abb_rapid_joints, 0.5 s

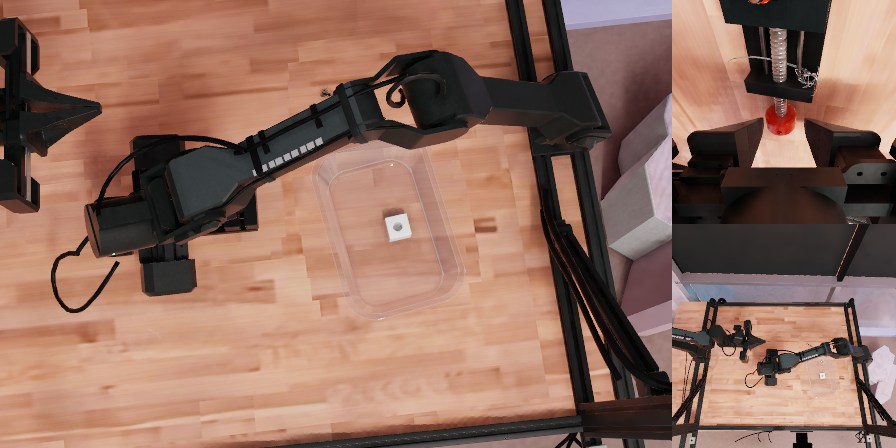R joints 12 135 109 -43 18 7, 534 60 31, 40 -23 -89, 2 97 -24, 42. Camera 336 342 1095, -3 -23 -97, -99 11 0
MoveAbsJ [12.0,135.3,108.9,-42.7,17.6,7.2], vmax, fine, tool0;
g_MoveTo 42.3;

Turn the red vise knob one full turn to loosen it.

MoveAbsJ [18.6,143.6,117.9,-50.1,40.2,6.8], vmax, fine, tool0;
g_MoveTo 42.5;
